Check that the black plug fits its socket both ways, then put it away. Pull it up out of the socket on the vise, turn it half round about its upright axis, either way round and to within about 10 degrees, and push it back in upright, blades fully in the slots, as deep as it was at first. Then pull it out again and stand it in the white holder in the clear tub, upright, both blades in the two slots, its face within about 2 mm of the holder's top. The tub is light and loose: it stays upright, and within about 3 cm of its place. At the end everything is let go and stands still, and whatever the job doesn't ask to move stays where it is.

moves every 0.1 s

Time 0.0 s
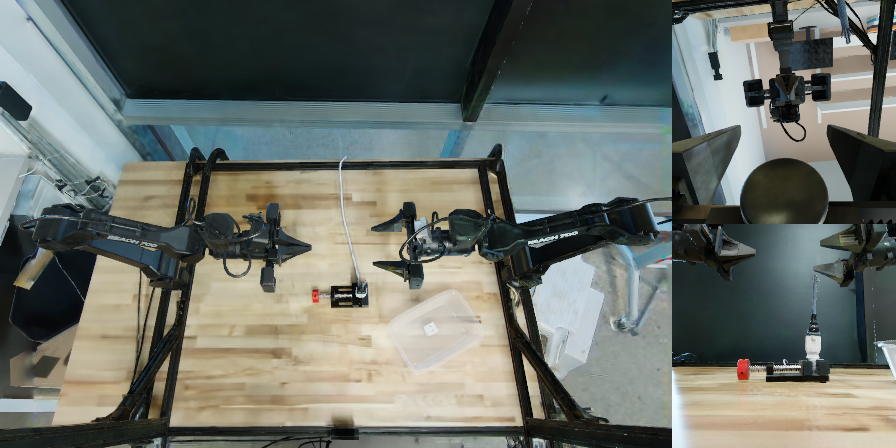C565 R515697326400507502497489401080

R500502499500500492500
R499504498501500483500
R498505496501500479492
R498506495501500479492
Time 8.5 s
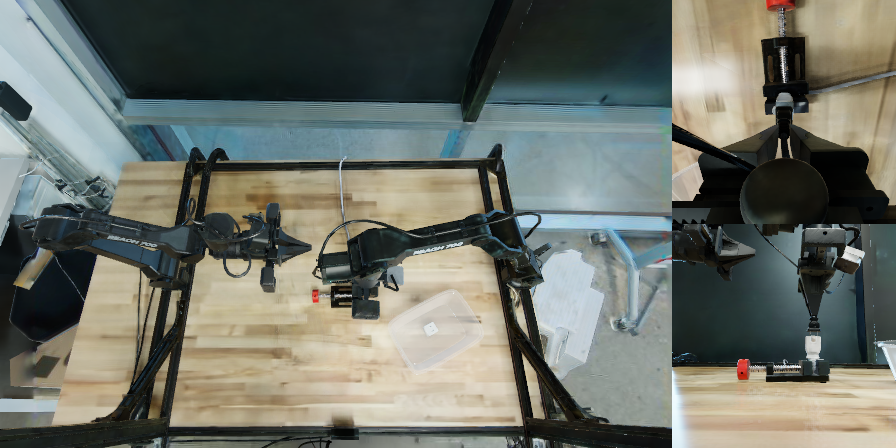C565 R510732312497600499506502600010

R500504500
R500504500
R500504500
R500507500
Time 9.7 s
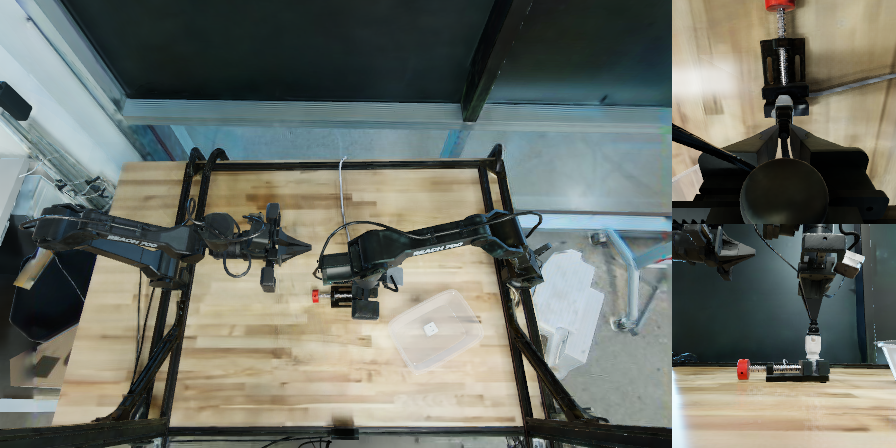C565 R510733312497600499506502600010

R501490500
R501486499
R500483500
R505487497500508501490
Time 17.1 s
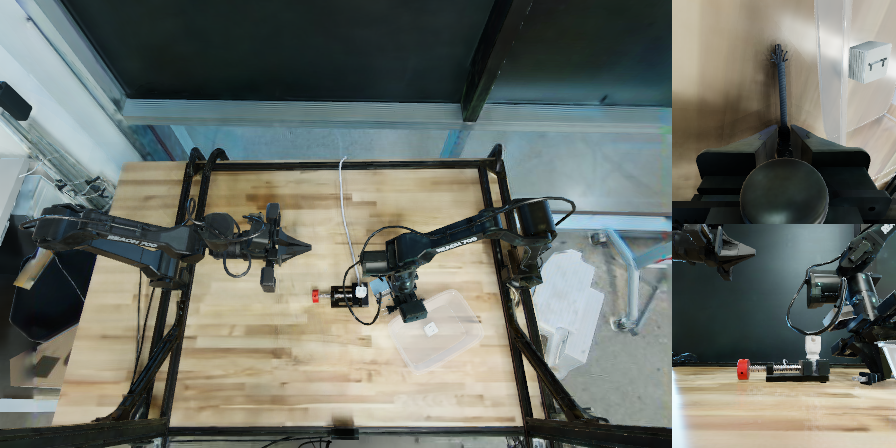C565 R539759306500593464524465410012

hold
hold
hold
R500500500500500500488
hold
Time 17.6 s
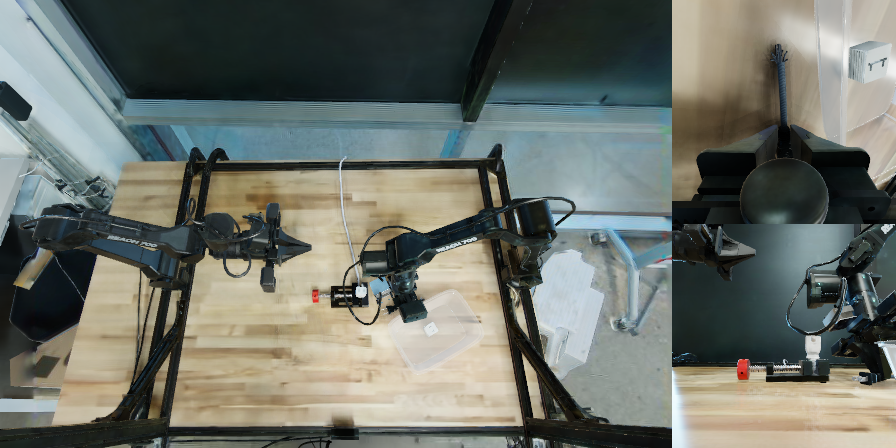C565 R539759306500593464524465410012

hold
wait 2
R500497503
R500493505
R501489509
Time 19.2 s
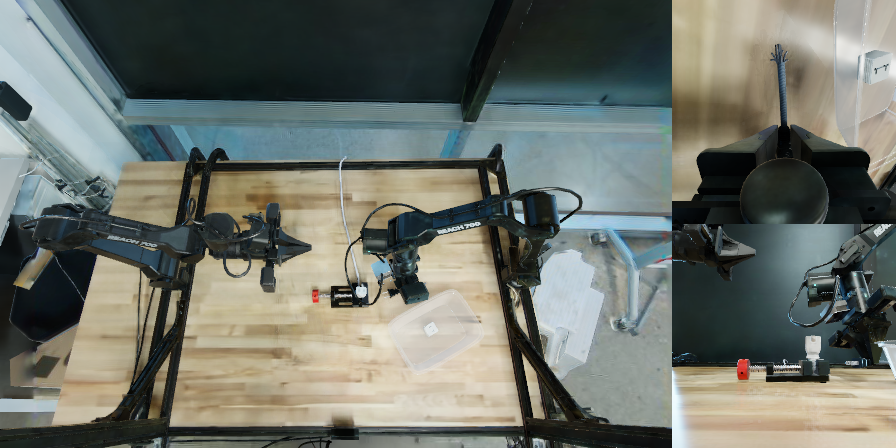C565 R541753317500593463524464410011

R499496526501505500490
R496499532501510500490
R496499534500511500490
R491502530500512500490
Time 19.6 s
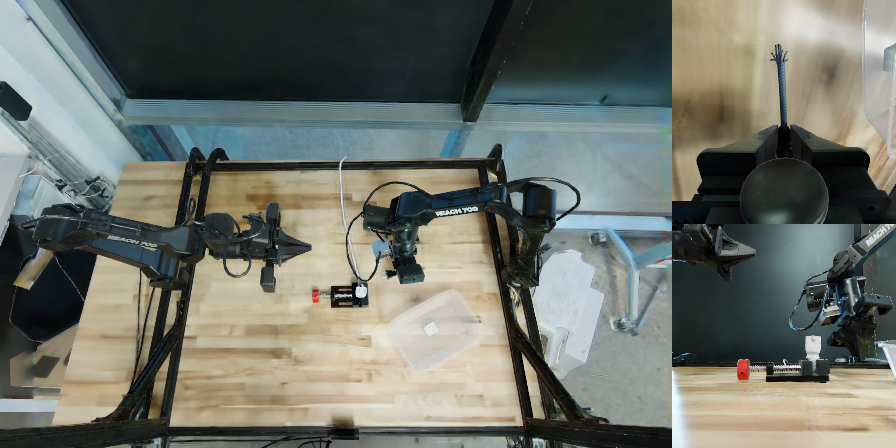C565 R540752329496593464513465407011

R486504529500513500490
R486505525500512501490
R486506519500511500490
R486507513500511500490
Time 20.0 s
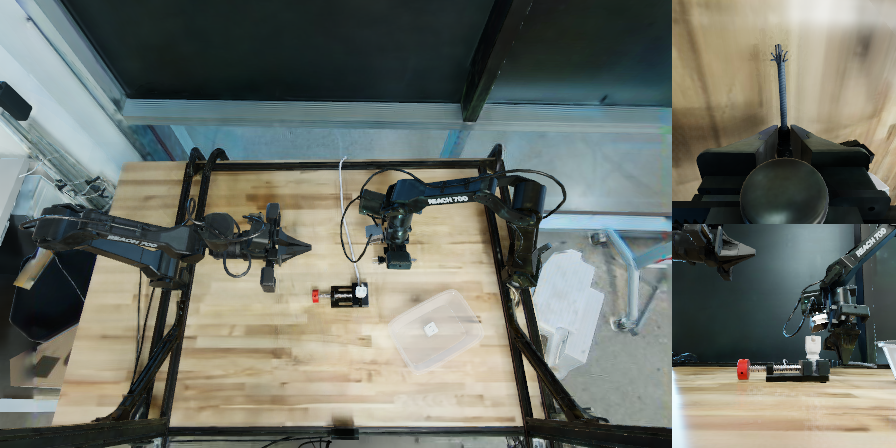C565 R534755337490593466498465406011

R488506511499510500490
R491504507499507500490
R494505505500505500490
R496507503500504500490
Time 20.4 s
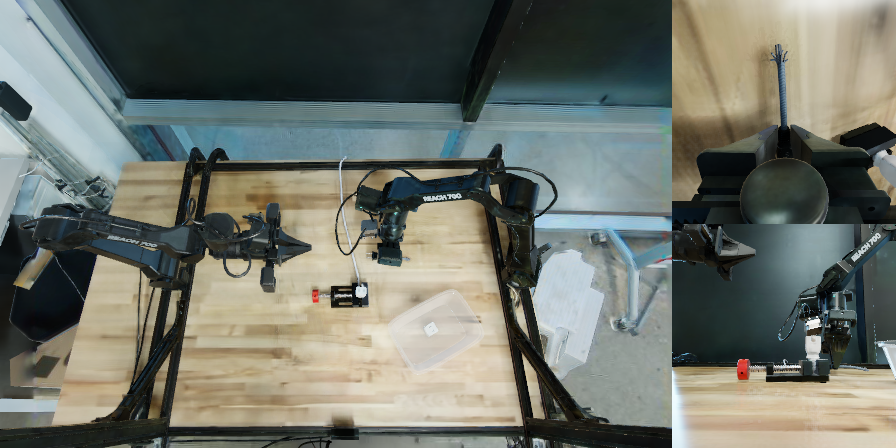C565 R531757340487593466489465407011

R497505502
R499504500
R500504500
R500503500500500500514
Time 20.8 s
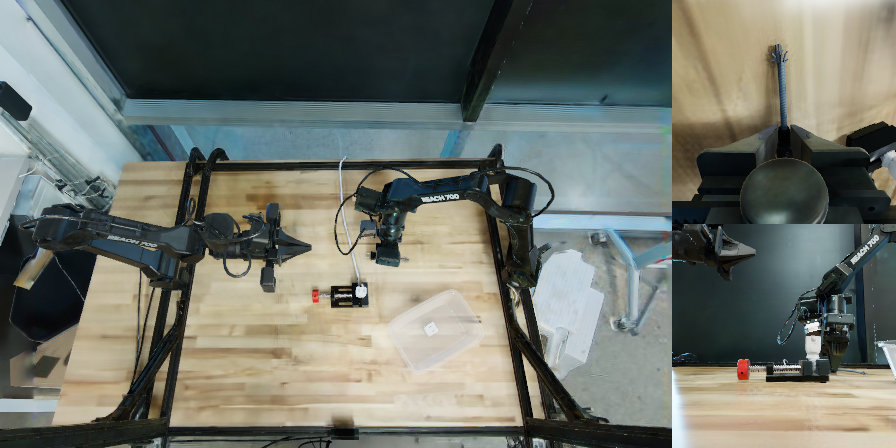C565 R530758340486593466487465407012

R500501500500500500506
R500500500504502504509
R500499500508504509500
R500500500509505512506
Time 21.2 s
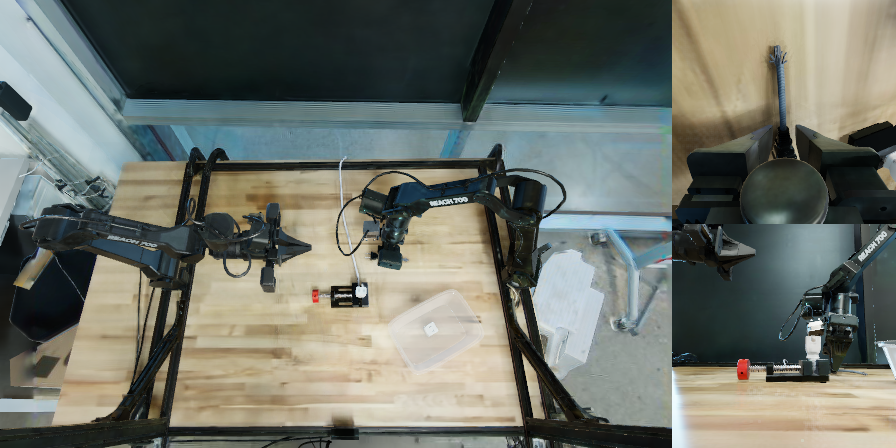C565 R530759340478594473487470406022

R499499501509504513500
R500500501509504513505
R500499500509504514500
R500499500509504515500
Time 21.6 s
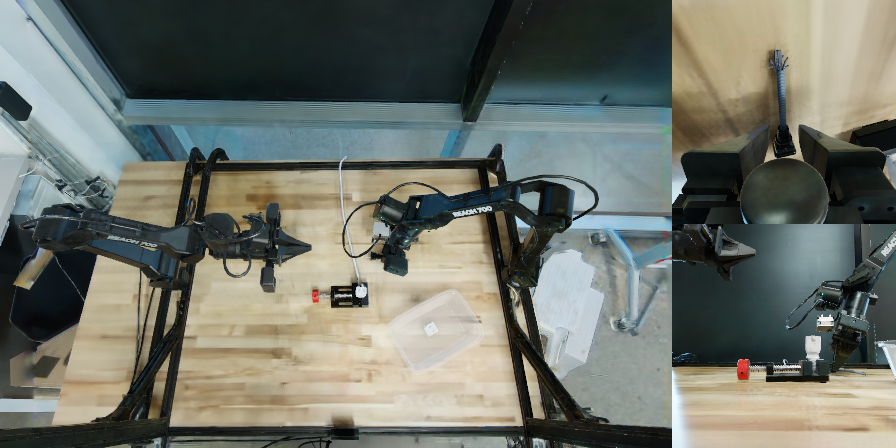C565 R530758341459590487486480403027

R499499501510503515500
R499500501509503515500
R500500501509503515500
R500500500508502516500
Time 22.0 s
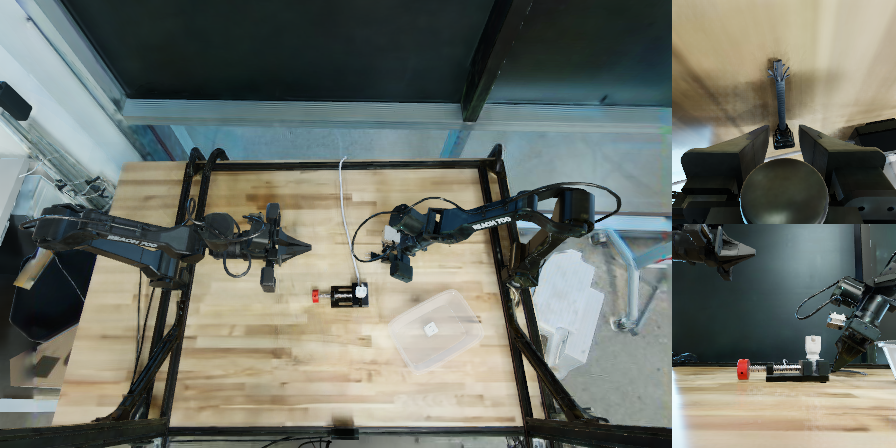C565 R529758341441581500486489402027

R500500500508502516500
R500501501508502516500
R500501500508501516500
R500501500507501516500
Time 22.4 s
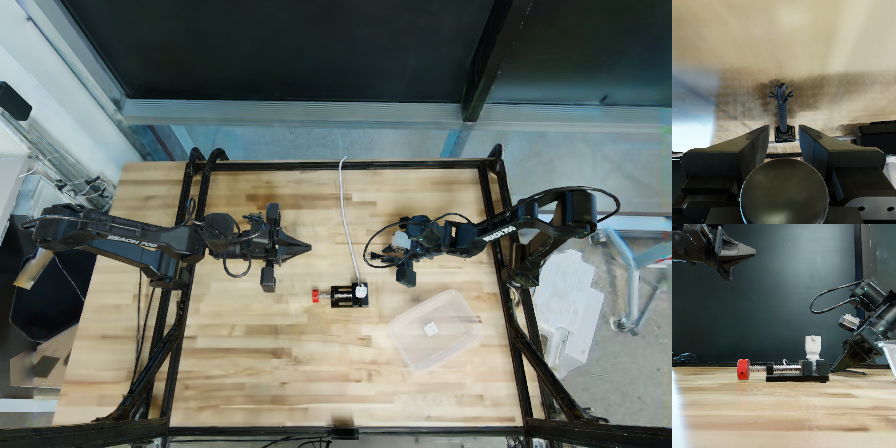C565 R528758341424565509485497401027

R500500500507501516500
R500500501504500510500
R500499501502500504500
hold
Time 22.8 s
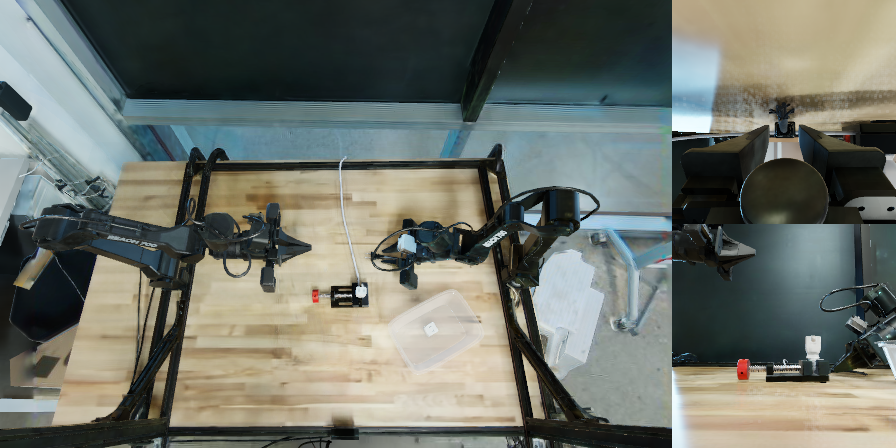C565 R528758342417555512485500401027

hold
hold
hold
R499502500
R498503500
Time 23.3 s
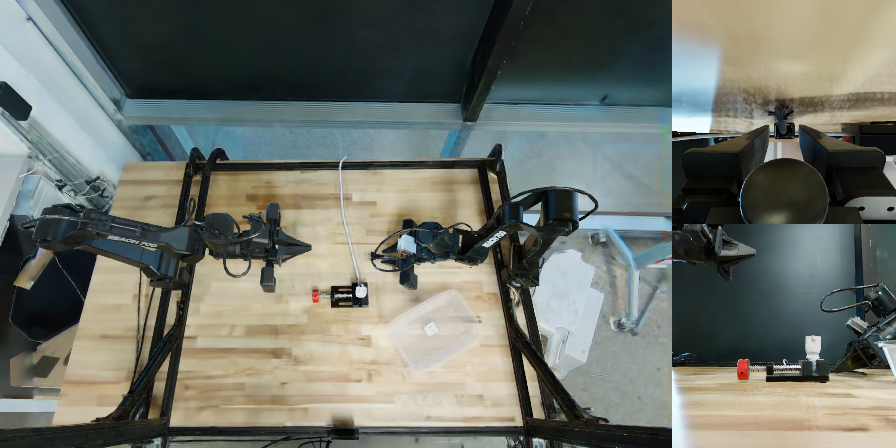C565 R528759342417555512485500401027

R499503500500500500488
R499501500500500500488
R500501500500500499487
R500500500500500500493
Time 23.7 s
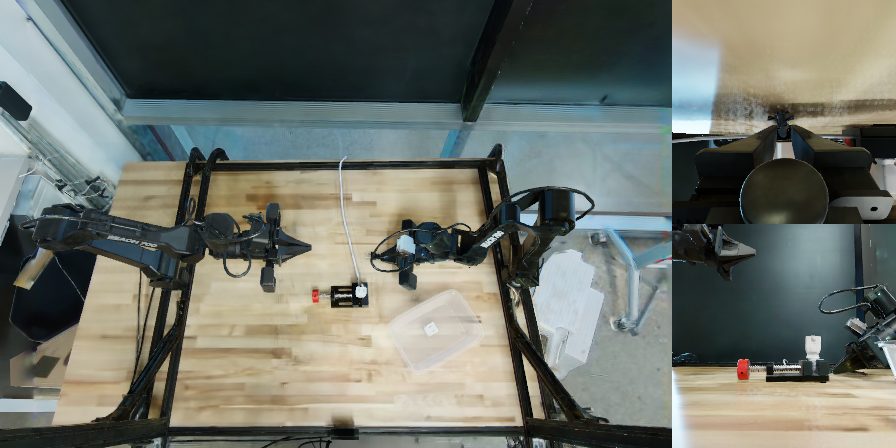C565 R527759342417555512485500401014

hold
hold
hold
hold
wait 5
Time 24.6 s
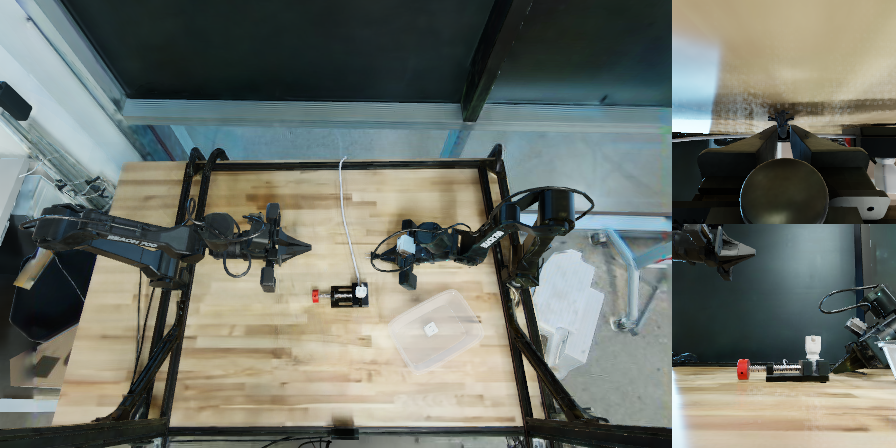C565 R527759342417555512485500401011

R500500500500500500489
R500500500500500500489
R500500500500500500490
R500500500500500500490
R500500500500500500490
R500495500
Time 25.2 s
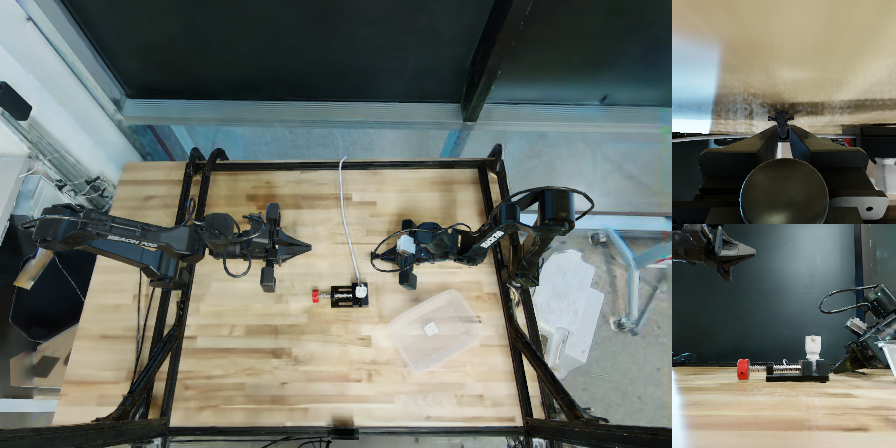C565 R527759342417555512485500401010

R500490500
R500484498501499496490
R499479496501498492490
R499473494502497487490
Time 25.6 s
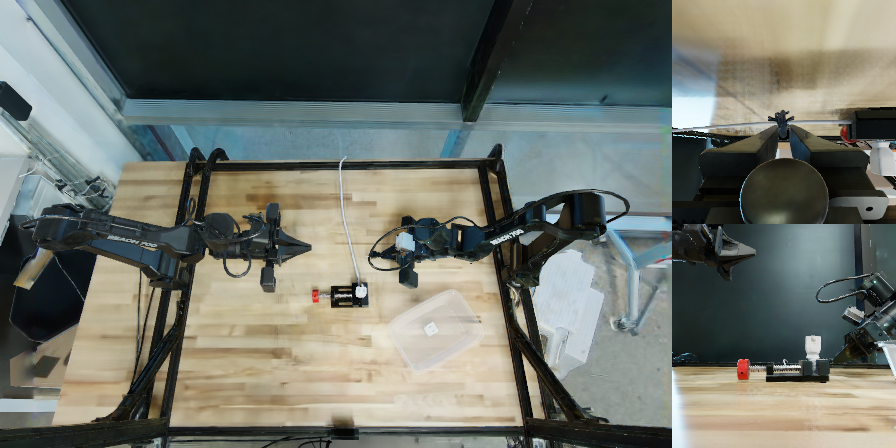C565 R527752341422561511487502401010

R500469493503496484490
R500467492504495483490
R501470491504495482490
R500474491504495482490
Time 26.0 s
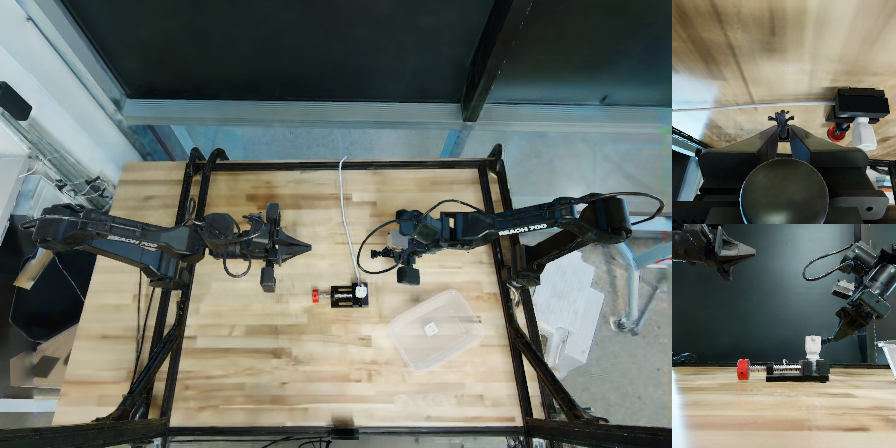C565 R528740337438578510495509401010

R500478492504495483490
R500489495514480488490
R500497498524464493490
R500501500528455496490
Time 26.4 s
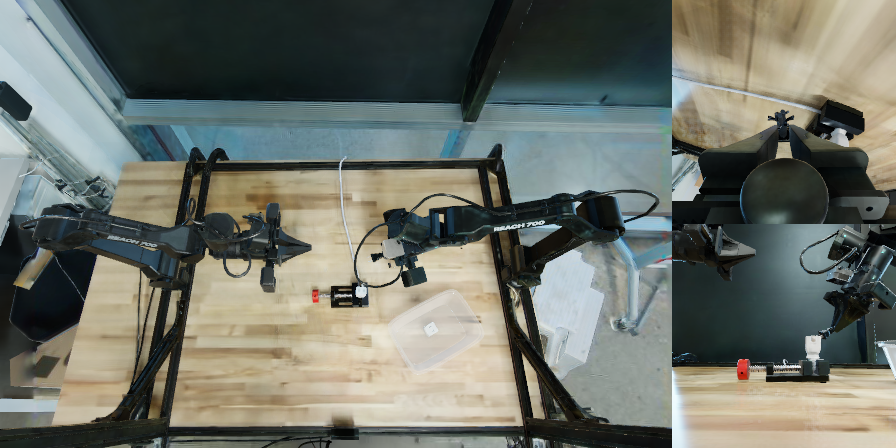C565 R527736336447584509531530410010

R501500501528456496490
R500500500528456496490
R500500500528456496490
R500500500528456496490
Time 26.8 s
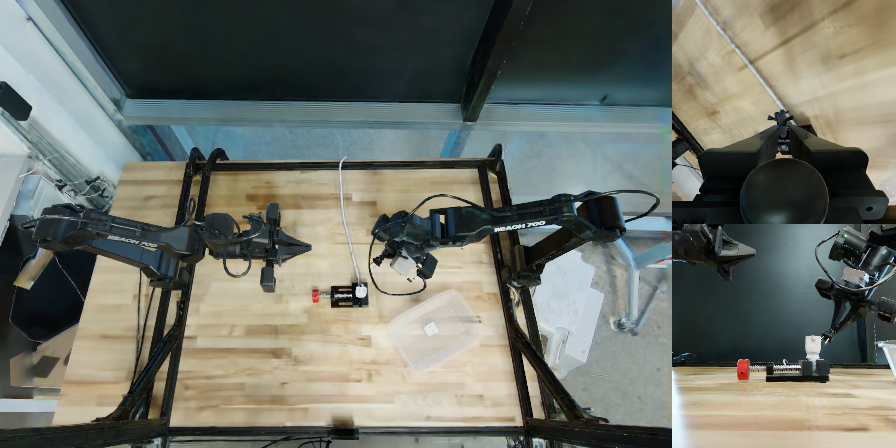C565 R526735337446584508576552460010

R500500500528456496490
R500500500528456496490
R500500500528456496490
R500499500527456496490
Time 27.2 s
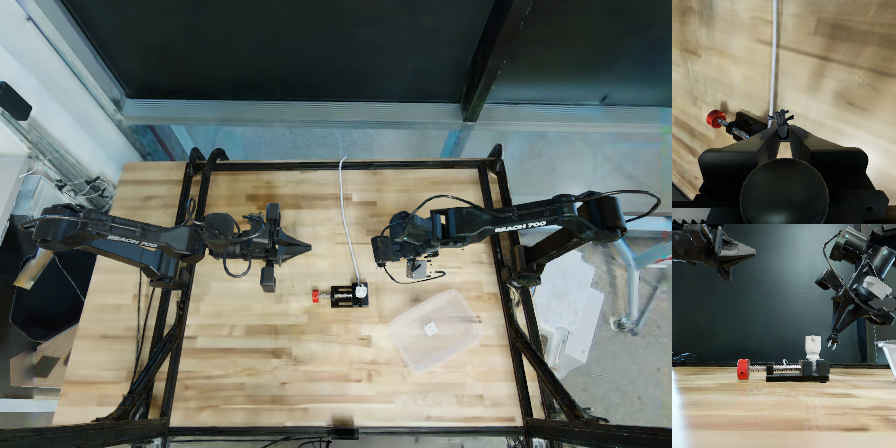C565 R525735336447584506583551523010

R500499500528456496490
R500500500528456496490
R500500500528456495490
R500500500527456495490
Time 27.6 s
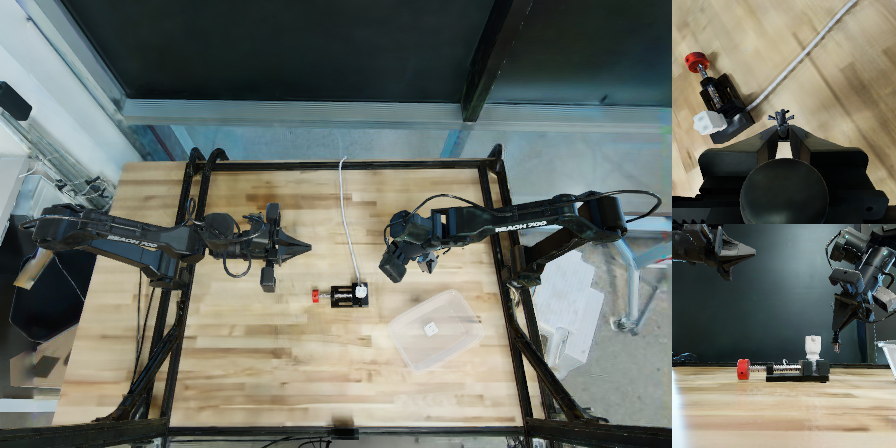C565 R525734335449586506545521587010

R500500500527456496490
R500500500516473498490
R500500500506491499490
hold
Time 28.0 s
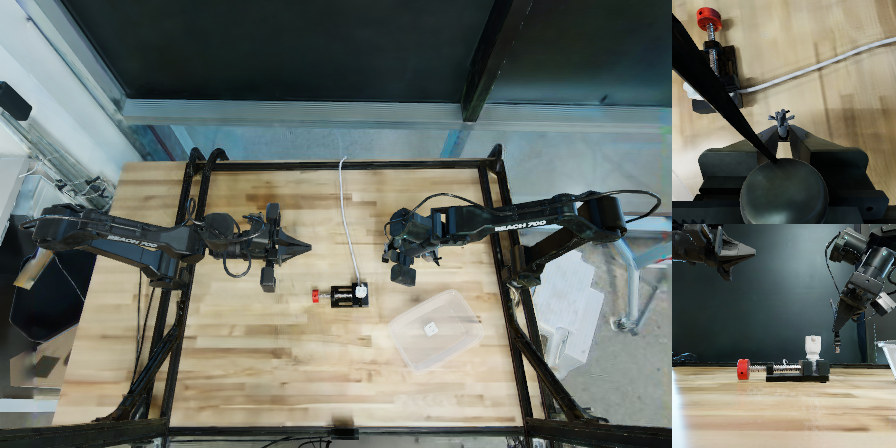C565 R525734334450586506516503599010

hold
hold
hold
R505494493500498500490
R509488486500496501490
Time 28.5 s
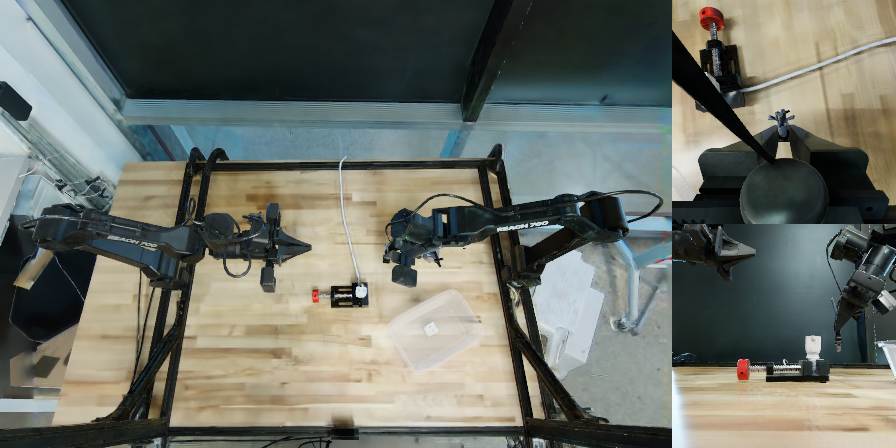C565 R526733333450586505514502599010

R515486477499494500490
R518486473499493500490
R513491480500495500490
R513495479500494501490
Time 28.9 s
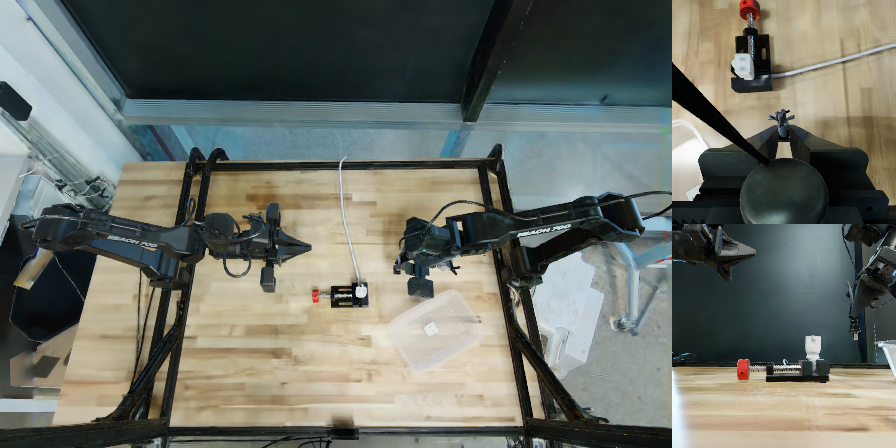C565 R531728323449586500505503600010

R517495474500491501490
R518497473500491500490
R517497473500490500490
R518499471500488501490
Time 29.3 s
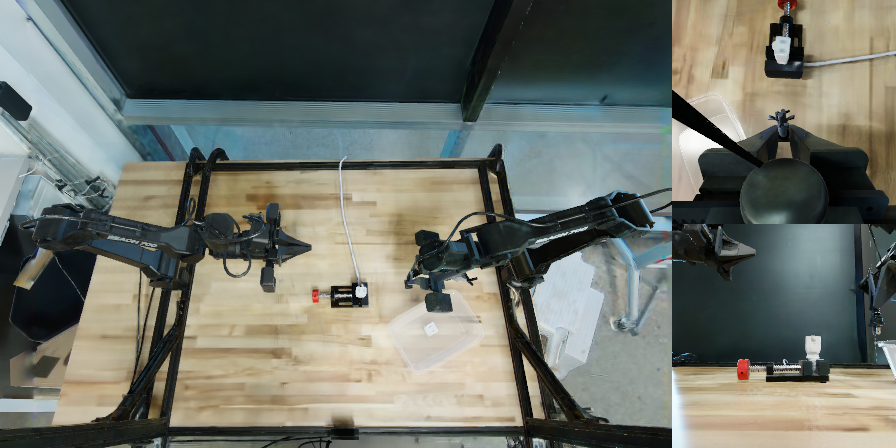C565 R537727314449586495494503600010

R518500472500488501490
R519502472499487500490
R520503470500485500490
R516504475500488500490
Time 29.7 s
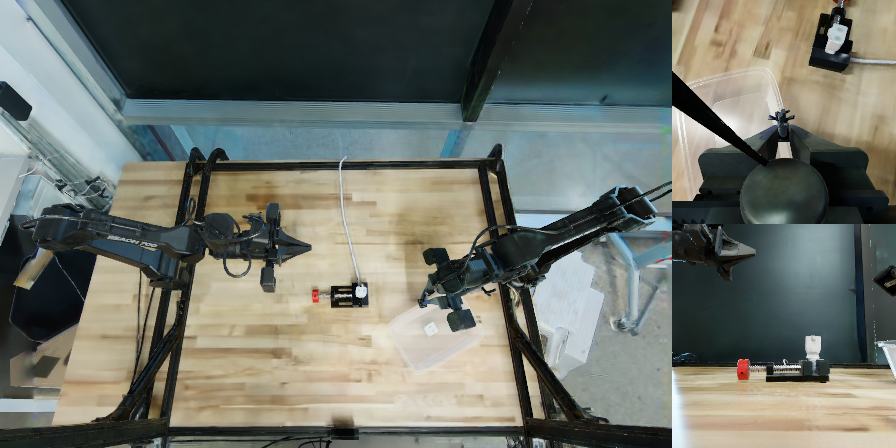C565 R546727300450585484473503596010

R515507477500489501490
R514510479500489501490
R511510483500490500490
R508510489499494500490
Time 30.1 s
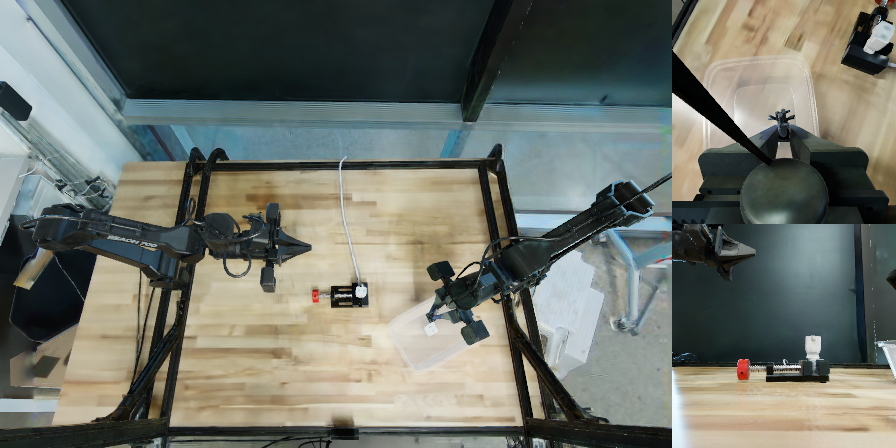C565 R551730293452585478462502592010

R506512492500496500490
R505512493500496500490
R503510494
R502507497
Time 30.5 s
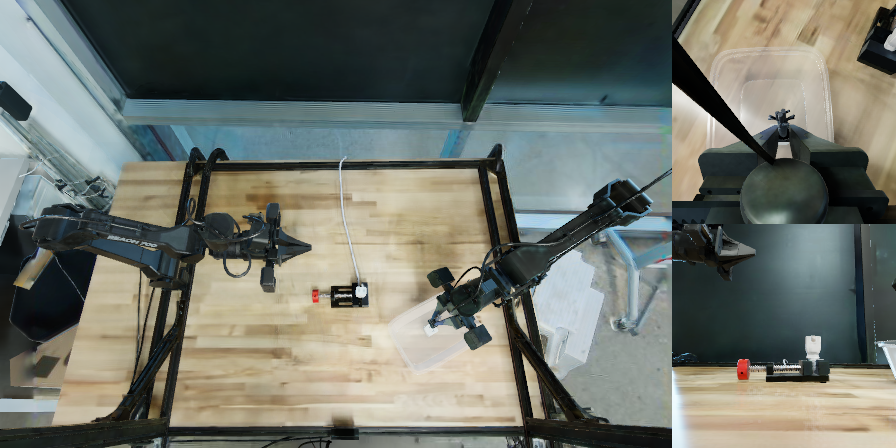C565 R553735290453585475457503590010

R501506498
R501506499500499500490
R501506499
R501506499
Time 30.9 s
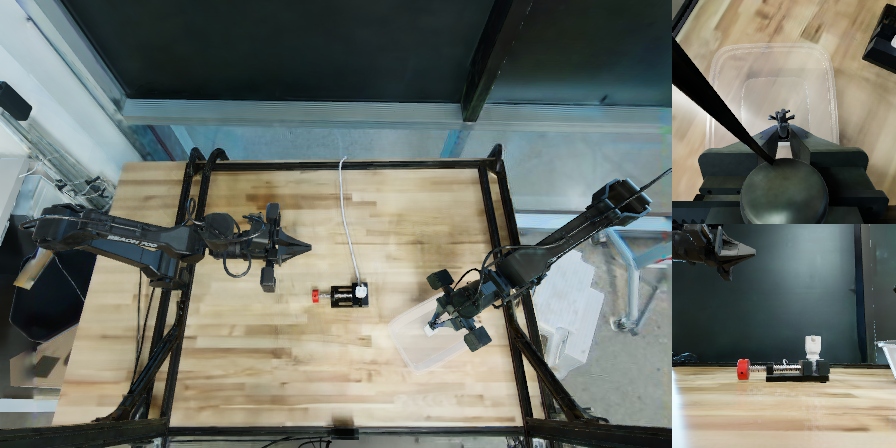C565 R553737289453585475456503590010

R501506500
R501506500
R500503499
R501502499
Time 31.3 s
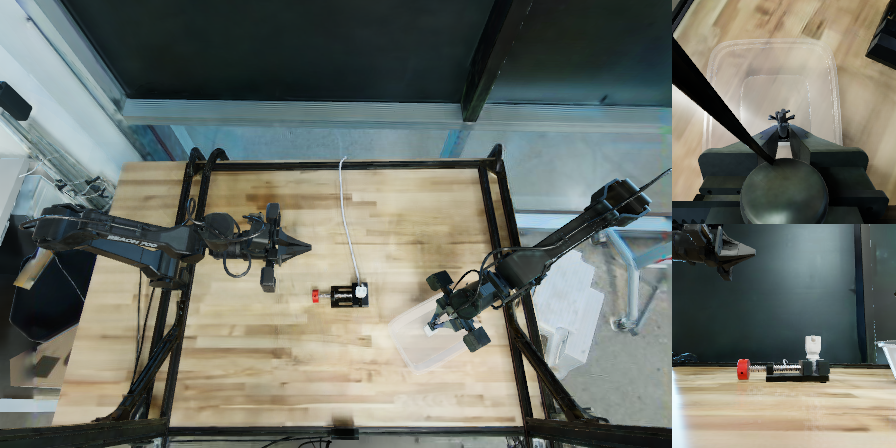C565 R553739289453585474456503590010

hold
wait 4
R500501499
R501503498
R501504499
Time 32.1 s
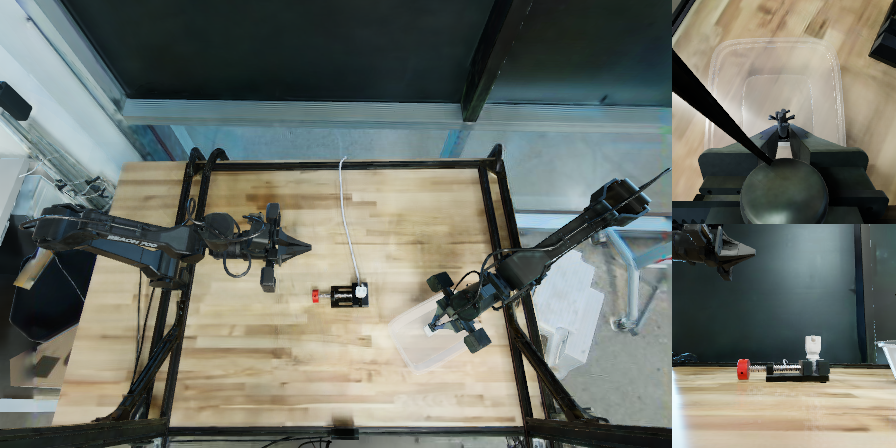C565 R554739289453585474455503589010

R501505500
R501505500
R500504500
R500504500
